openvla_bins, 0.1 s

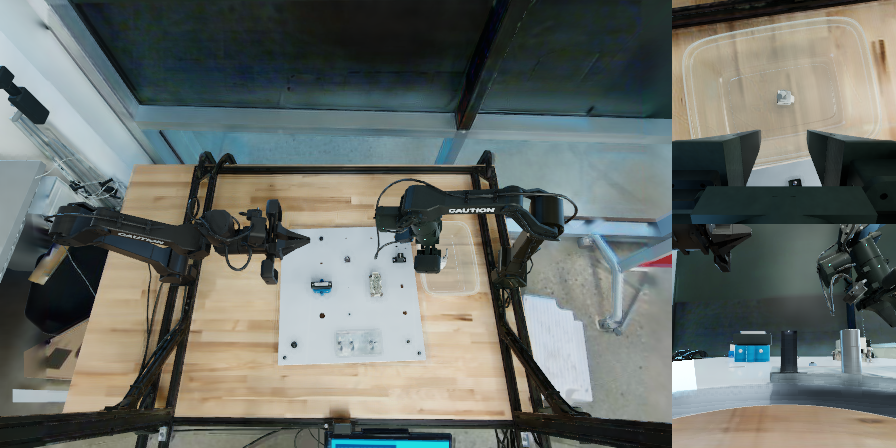R 263 65 980, 37 45 82, -15 89 -42, 41. Camera 1027, -1 -43 -90

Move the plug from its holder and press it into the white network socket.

128 128 128 128 129 128 127
